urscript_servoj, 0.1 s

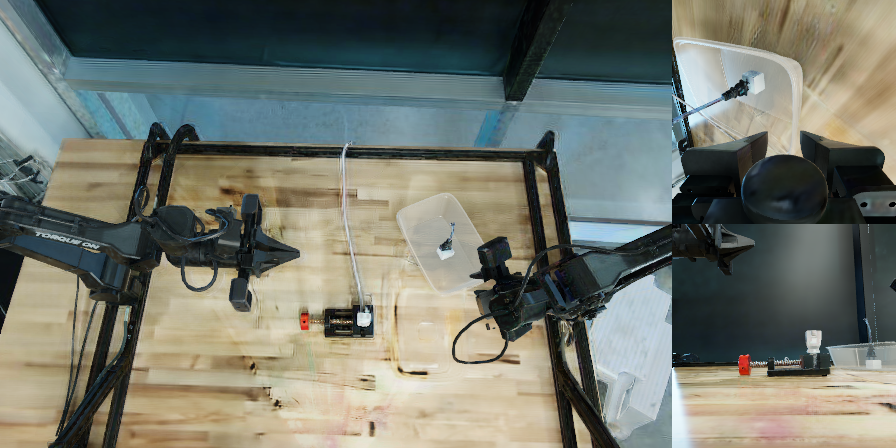R joints 22 50 28 -47 31 -13, 194 -18 89, 47 -37 -80, -34 76 -55, 31. Camera 456 300 1024, 2 -42 -91, -100 -4 0
servoj([0.3902, 0.8796, 0.4832, -0.8283, 0.5490, -0.2197])
rq_move(155)

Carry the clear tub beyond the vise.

servoj([0.4397, 0.9078, 0.4822, -0.8371, 0.5833, -0.1820])
rq_move(153)
